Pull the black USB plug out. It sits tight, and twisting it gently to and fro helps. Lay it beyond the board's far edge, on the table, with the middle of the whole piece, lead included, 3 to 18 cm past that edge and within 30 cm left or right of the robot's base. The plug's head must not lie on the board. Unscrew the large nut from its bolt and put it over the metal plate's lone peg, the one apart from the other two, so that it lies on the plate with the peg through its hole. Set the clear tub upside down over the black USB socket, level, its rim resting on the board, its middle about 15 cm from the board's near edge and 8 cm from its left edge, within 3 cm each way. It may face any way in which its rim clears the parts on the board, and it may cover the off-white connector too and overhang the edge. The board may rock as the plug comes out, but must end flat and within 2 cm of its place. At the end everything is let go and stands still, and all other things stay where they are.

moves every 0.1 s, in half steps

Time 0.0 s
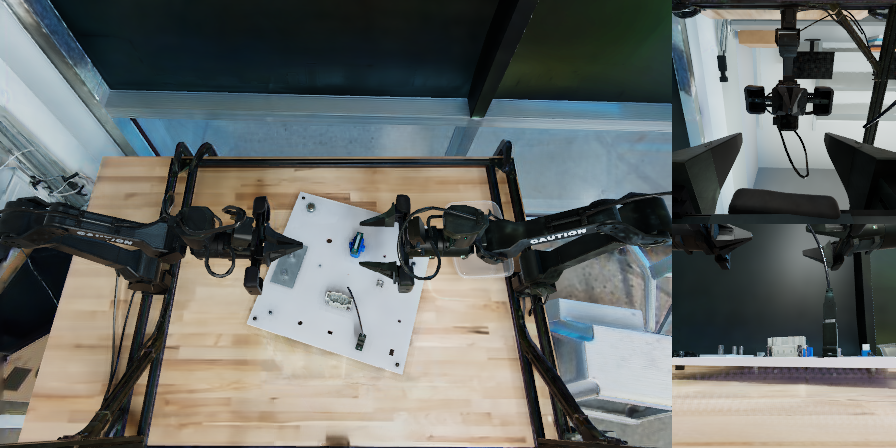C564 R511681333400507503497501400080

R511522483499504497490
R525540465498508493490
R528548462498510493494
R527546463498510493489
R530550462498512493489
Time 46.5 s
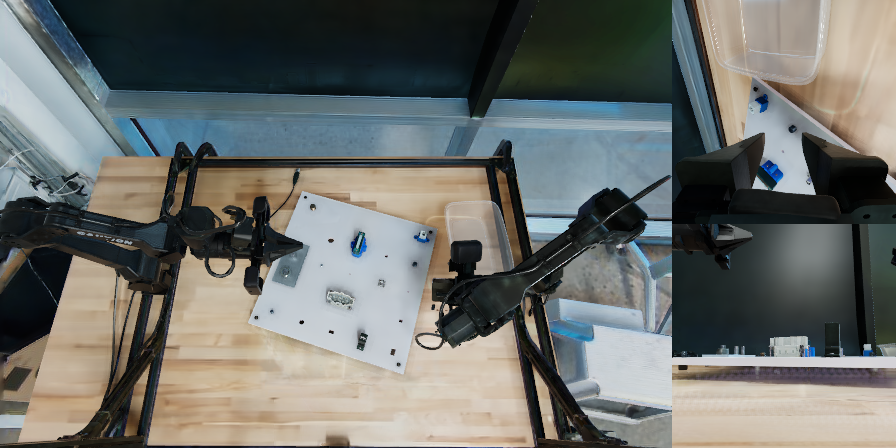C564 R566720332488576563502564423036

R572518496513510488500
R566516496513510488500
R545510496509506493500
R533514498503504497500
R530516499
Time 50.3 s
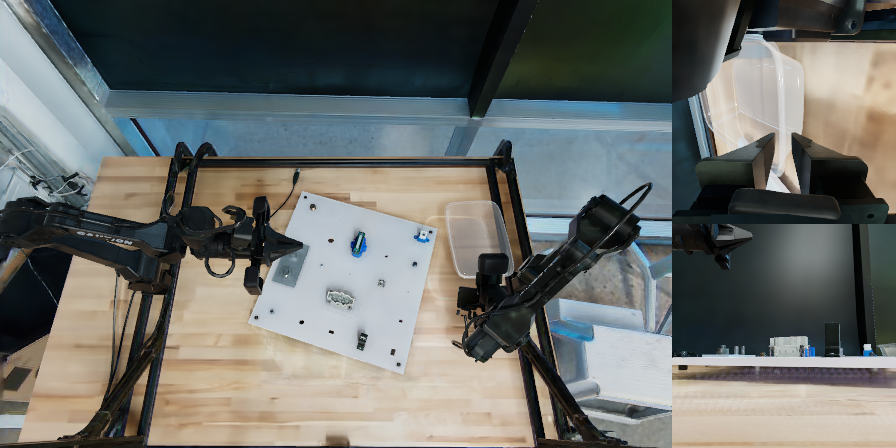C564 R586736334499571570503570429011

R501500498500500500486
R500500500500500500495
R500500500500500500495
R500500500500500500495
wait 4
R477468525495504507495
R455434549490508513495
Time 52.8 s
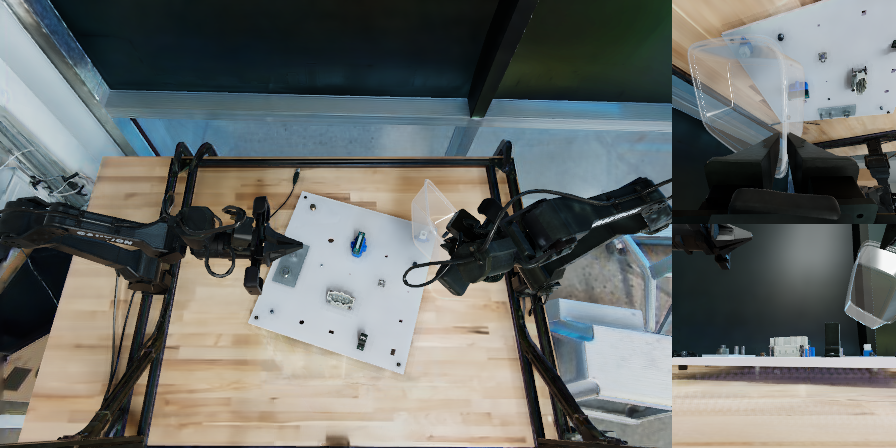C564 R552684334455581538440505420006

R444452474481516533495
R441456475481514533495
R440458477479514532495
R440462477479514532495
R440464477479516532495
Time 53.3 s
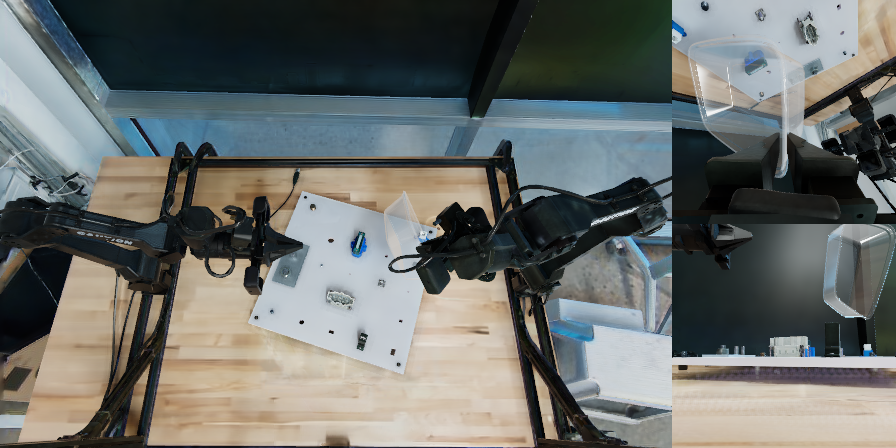C564 R537674327438572531433473430006

R442470477479516532495
R446474479481516533495
R450478480481514533495
R453486482481514531495
R458490481479516532495
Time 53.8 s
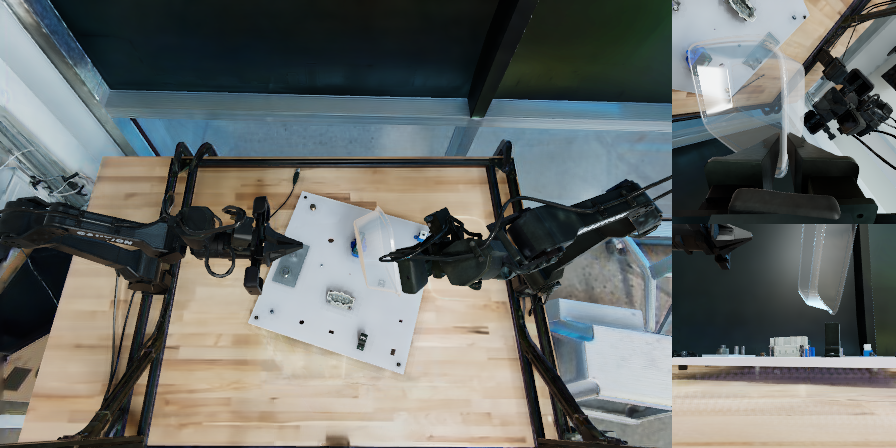C564 R524669322423557529437444446006

R463496484479516532495
R469500486479516532495
R474506484479514532495
R480512486481514533495
R484514485481516533495
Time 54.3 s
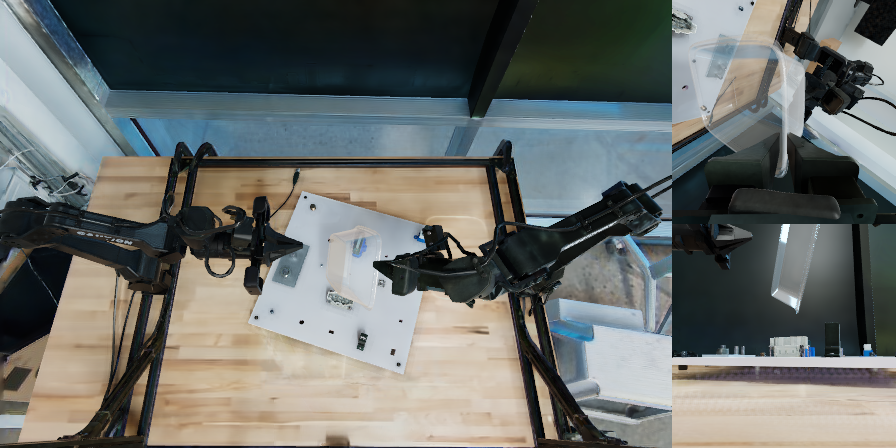C564 R517670318414539531451420466006

R489520485479516531495
R491524486479516532495
R492530486479514532495
R495534485479514532495
R498534484481514531495
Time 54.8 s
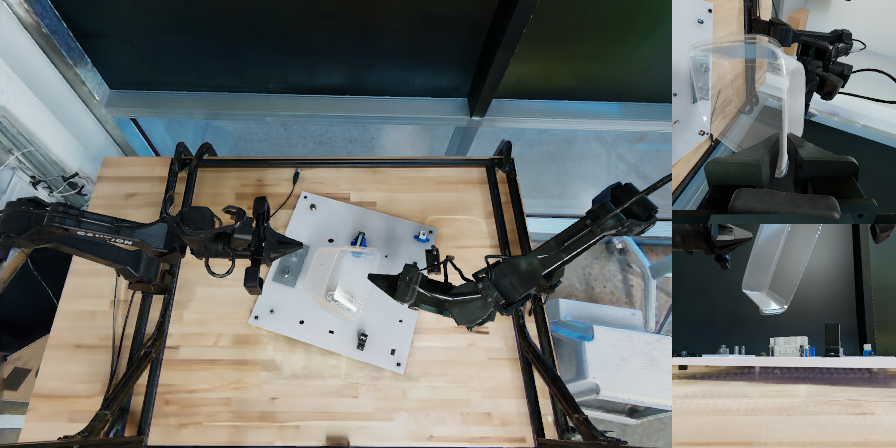C564 R515677314410520538473404487006

R501532487483514528495
R501526492488510521495
R501522492490508515495
R500516494491506512495
R500516494494504510495
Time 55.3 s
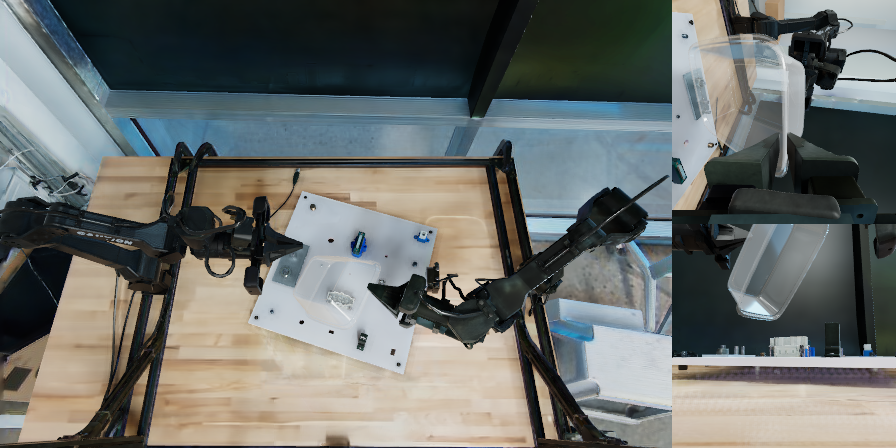C564 R515683312410510543488401498006

R500514496495504509495
R501512496495504507495
R501512498495504507495
R501512496495504507495
R501510496496502505495
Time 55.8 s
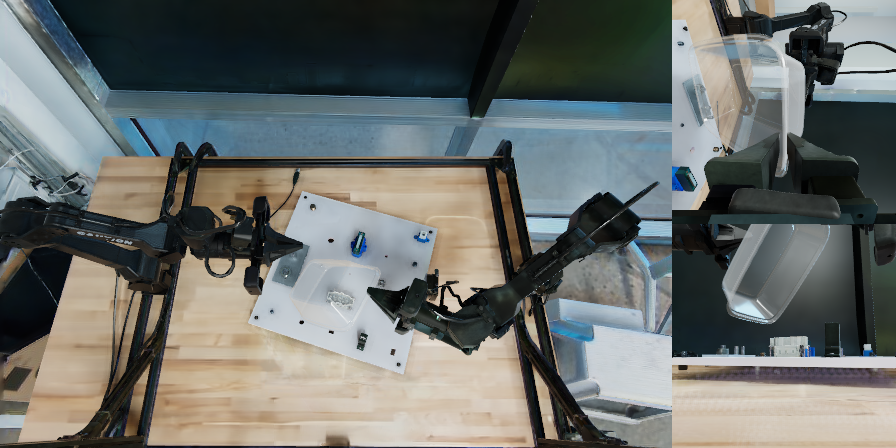C564 R515686311411506545495400502006

R501504498
hold
hold
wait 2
R500526500500500504495
R503550499501496509495
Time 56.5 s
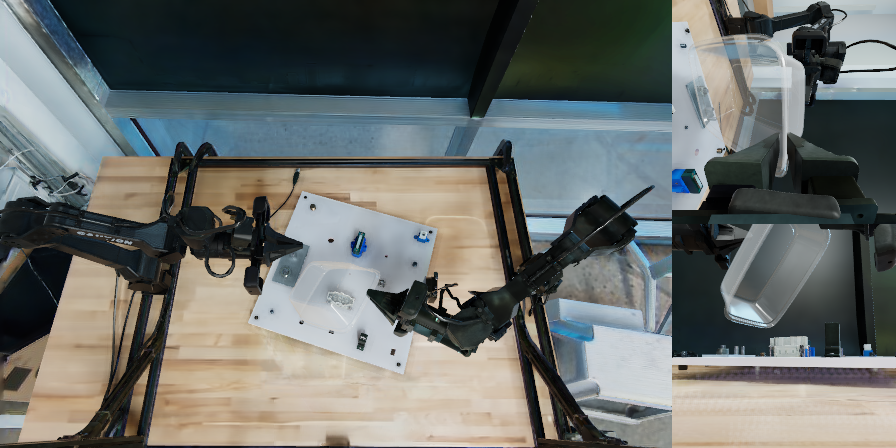C564 R515689311411504546497400503006

R503542499502496507495
R501534498
R501534498499498504495
R502534501
R500524500501498503495
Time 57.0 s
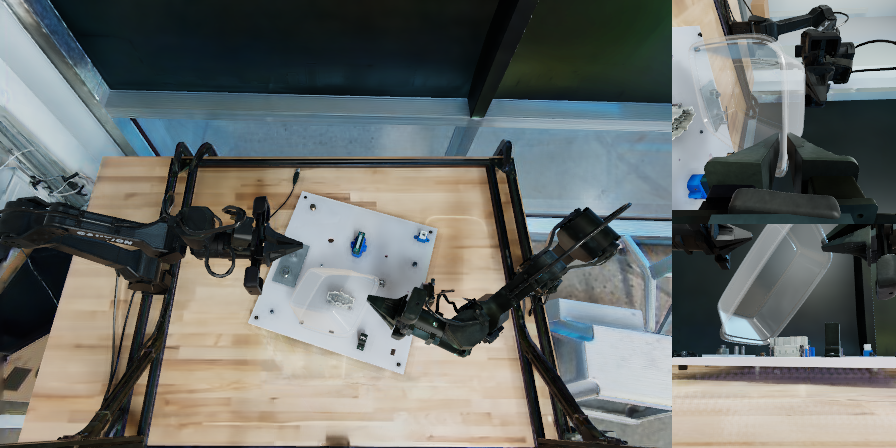C564 R515698311410500544501400503006

R500520500
R500518500
R500516500
R500516500
R502512501
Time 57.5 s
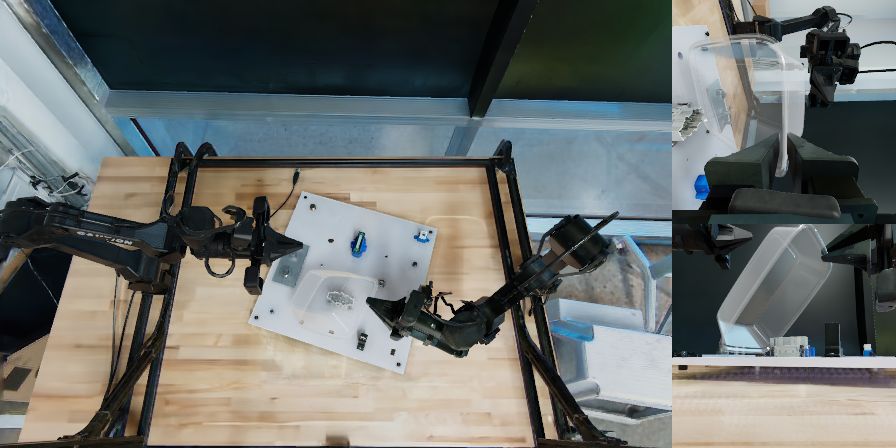C564 R515702311410500543501400502006

R501512498
R500514500
R500508500
hold
hold
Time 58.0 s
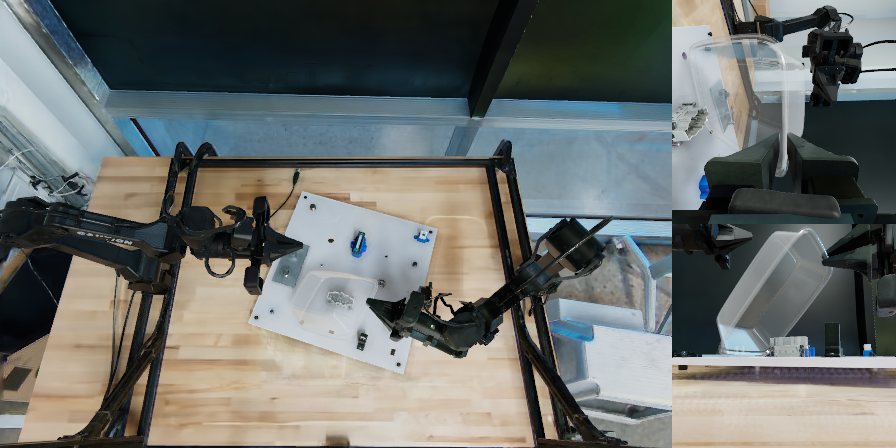C564 R515703311410499543502400502006

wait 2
R508502497500504496517
R516498493502508490517
R521504491500506489530
R521508489497502492518
R519514490493500491526
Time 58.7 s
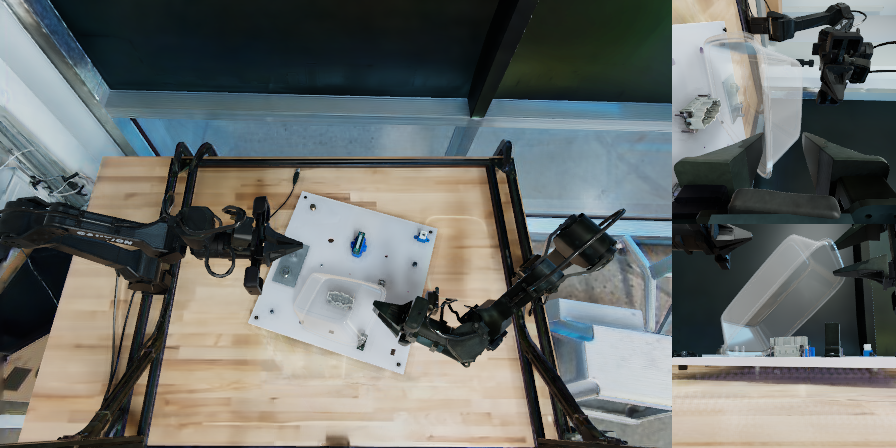C564 R519705308411507546494400503041

R516516491492500488518
R513518494492500488526
R511518494492500488517
R512522492492500486520
R512526492492500488512
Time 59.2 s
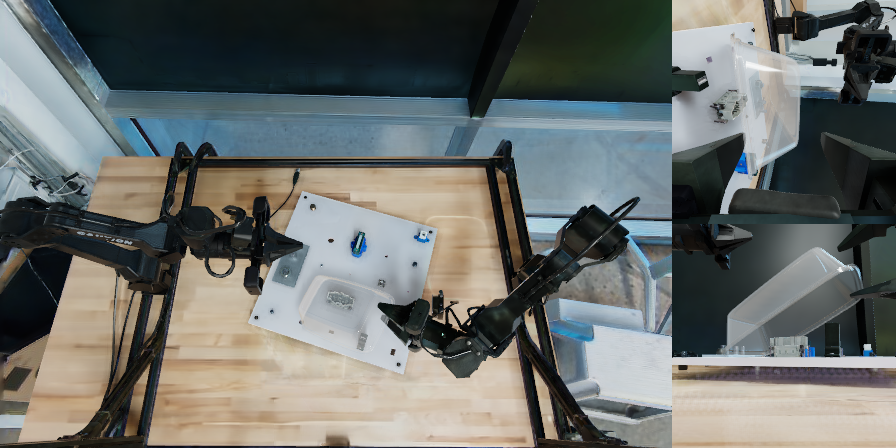C564 R523711307413520545482402510076

R509534493494500489507
R508538495494500489500
R508542495492500486500
R507544494492500486500
R504546495491498486500
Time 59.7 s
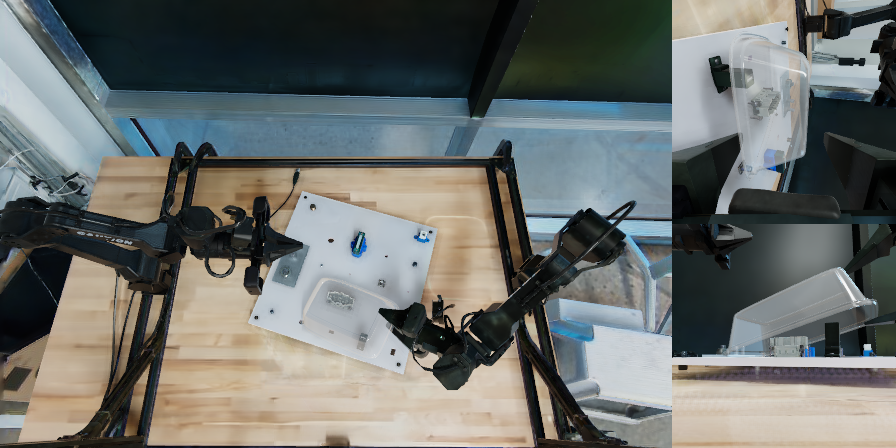C564 R525722306416533544471406516079

R503548497491498484500
R501538498491500484500
R501530498492500486500
R498520499494500489500
R498518499495500490500
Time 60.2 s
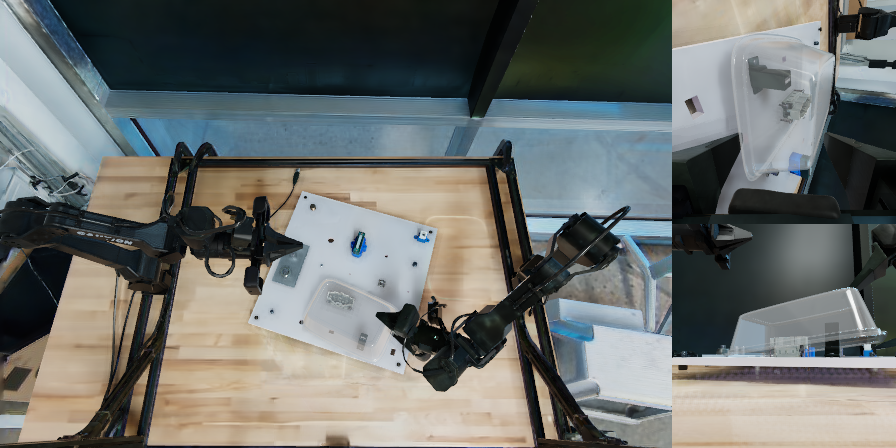C564 R526730305421546541459411521079

R503510497496500494500
R511504494
R516500491
R516498491
R518498492
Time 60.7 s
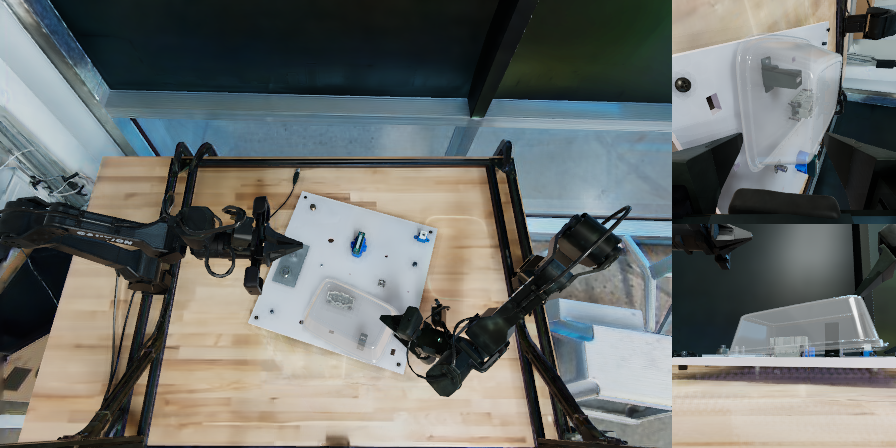C564 R529731304422548540458412522079

R521498491
R521498491
R519498490
R524470488
R528440483
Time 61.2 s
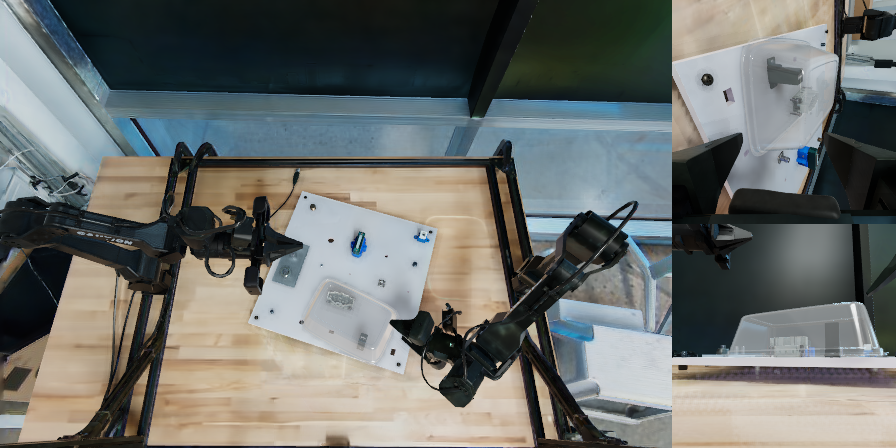C564 R534728301422548540458412523079

R520420488
R510414495
R504410500
R503408497
R501444498
